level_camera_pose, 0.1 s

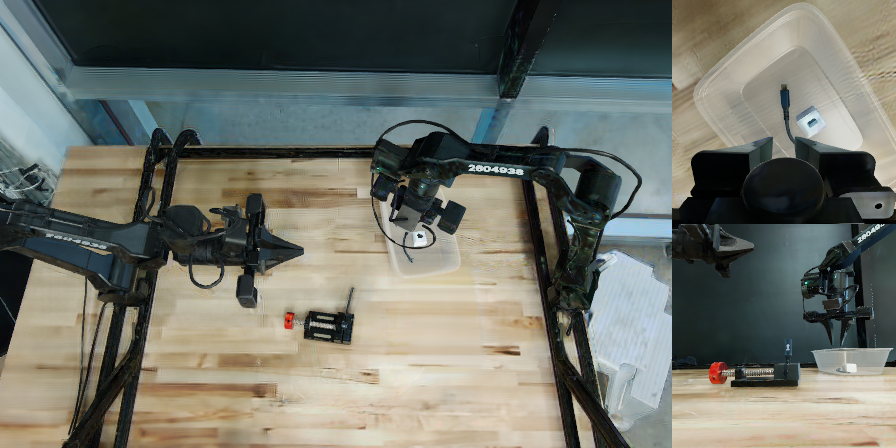R 144 955 470, -5 100 0, 88 5 -47, 21. Camera 1042, -2 90 43, 100 2 0
R536739367495600500588505453021

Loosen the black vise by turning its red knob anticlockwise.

R533737360486599501581512443021
